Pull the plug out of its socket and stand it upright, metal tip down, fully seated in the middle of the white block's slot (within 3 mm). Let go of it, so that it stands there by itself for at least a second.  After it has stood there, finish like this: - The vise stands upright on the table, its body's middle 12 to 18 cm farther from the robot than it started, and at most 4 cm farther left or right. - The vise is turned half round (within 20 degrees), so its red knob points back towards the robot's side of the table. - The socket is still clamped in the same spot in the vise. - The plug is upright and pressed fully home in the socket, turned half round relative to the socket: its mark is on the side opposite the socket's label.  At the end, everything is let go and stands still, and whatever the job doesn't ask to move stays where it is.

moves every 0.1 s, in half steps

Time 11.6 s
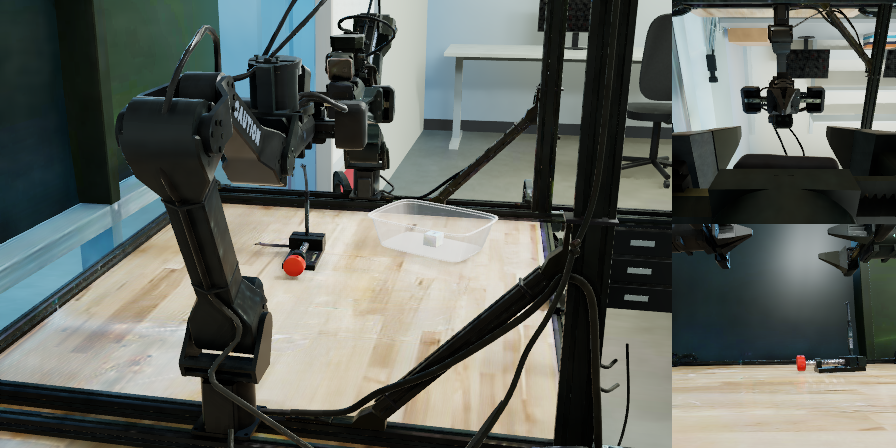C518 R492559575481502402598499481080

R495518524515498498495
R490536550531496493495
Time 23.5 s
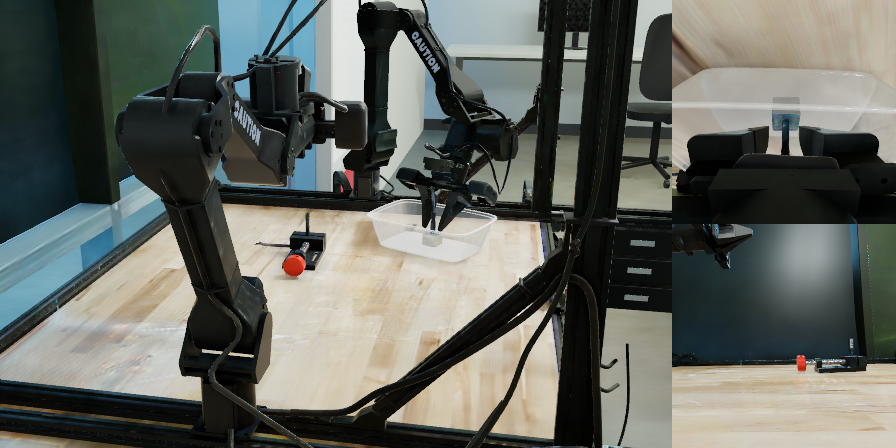C518 R538622608466584457580502440028

hold
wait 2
R503456501500500500505
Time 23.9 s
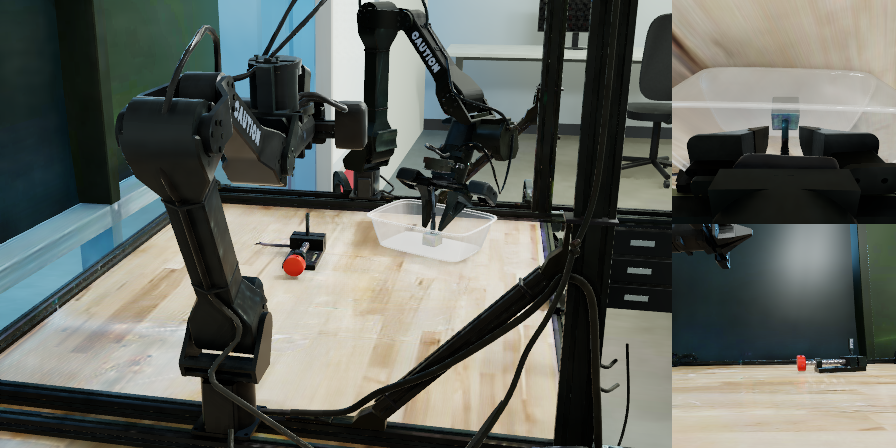C518 R538620607466584457580502440029

R503412505500500500505
R487396501505496497510
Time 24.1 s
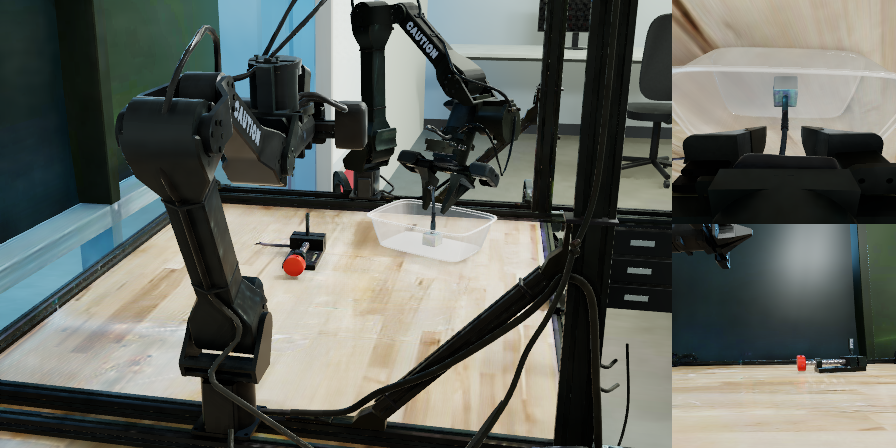C518 R538611608466584457580502440034

R471404498509492495507
R435444485516484488512
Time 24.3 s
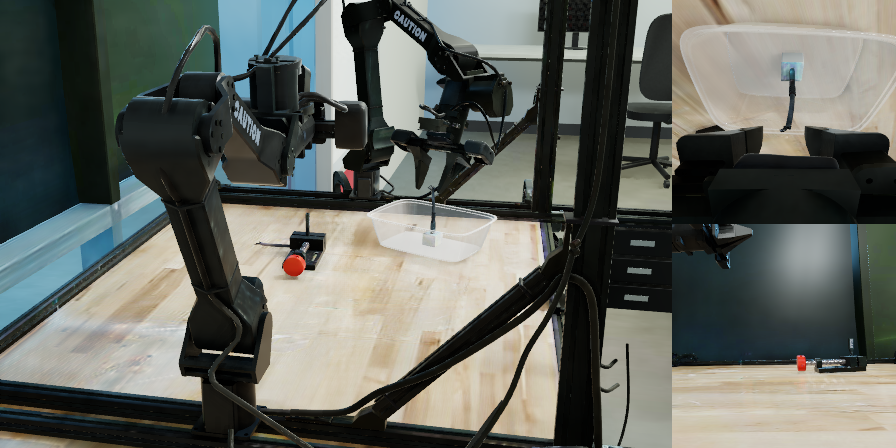C518 R534602607470586460582502442040

R411478478523478484509
R397498475528476484513
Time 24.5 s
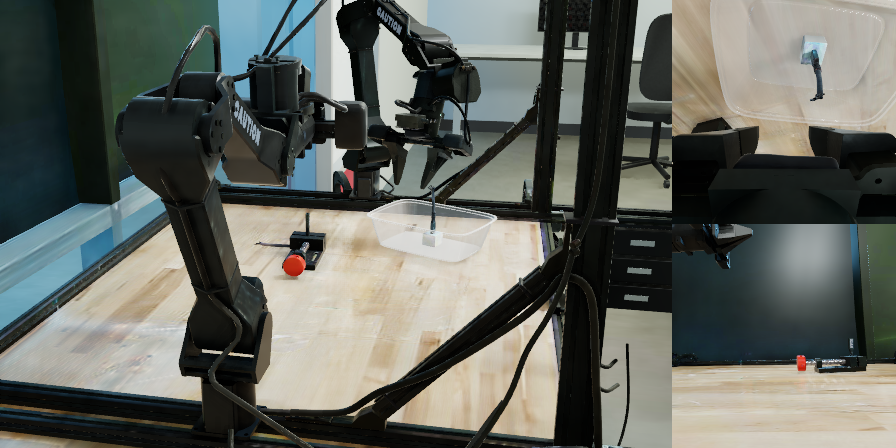C518 R524601604478591466586502450048

R399500474527474486509
R398500472527476486513
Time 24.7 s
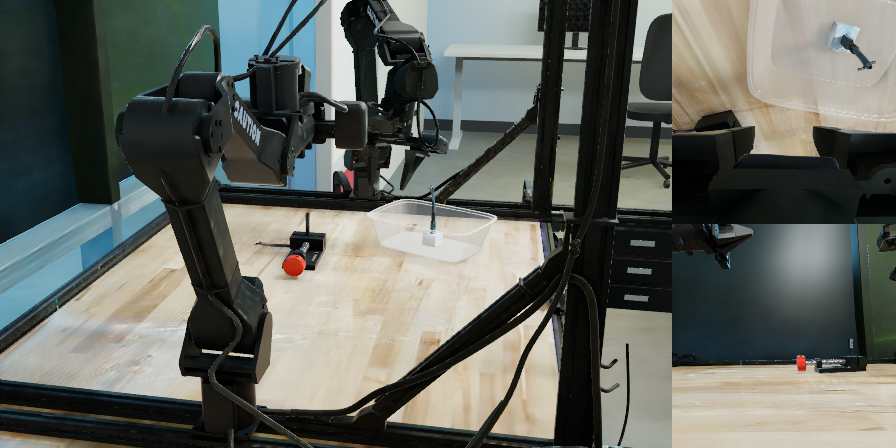C518 R514602601485595473590502457056

R400500473527476486509
R398500472528476488513
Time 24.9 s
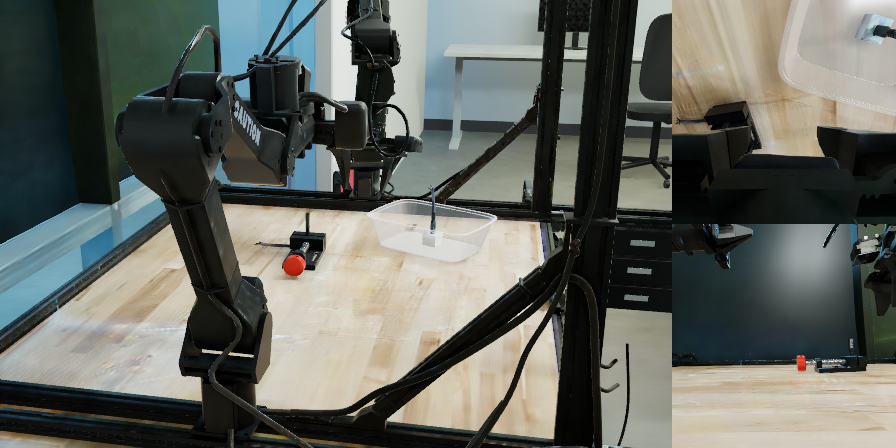C518 R504602599492598482593501464064

R398500472529476490509
R399504474532474491513
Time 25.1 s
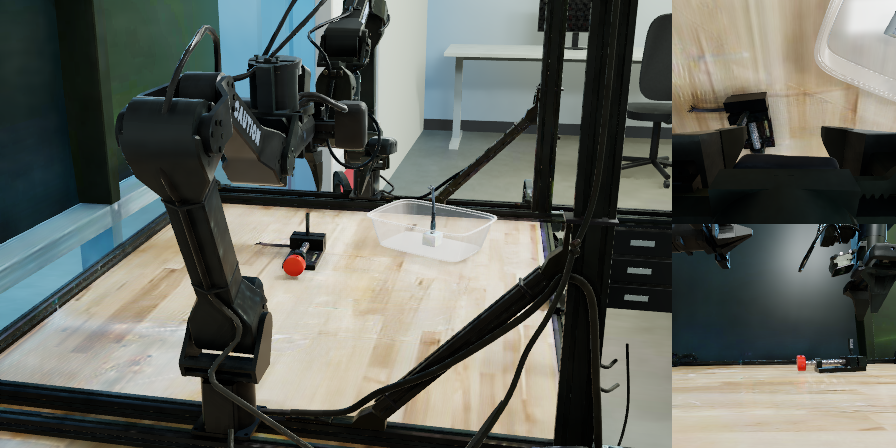C518 R494603596497600492596501472072

R400506473533474492509
R431536473541484490507
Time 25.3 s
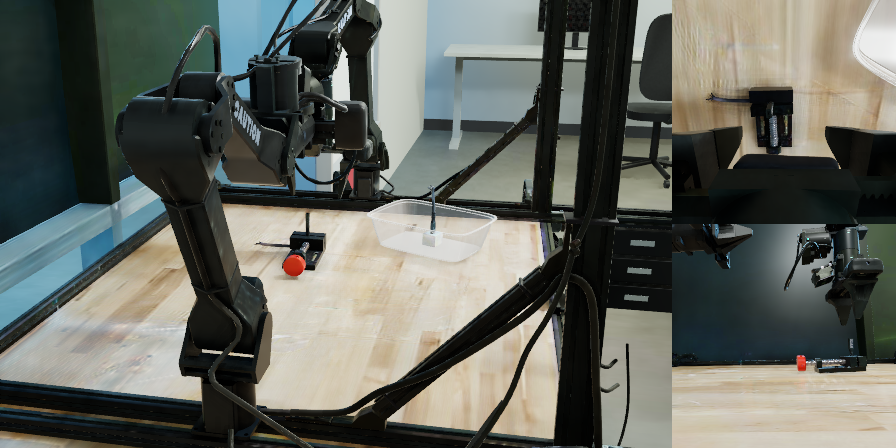C518 R485604593500600504598501480079

R460562472548492490500
R486546485532498495500
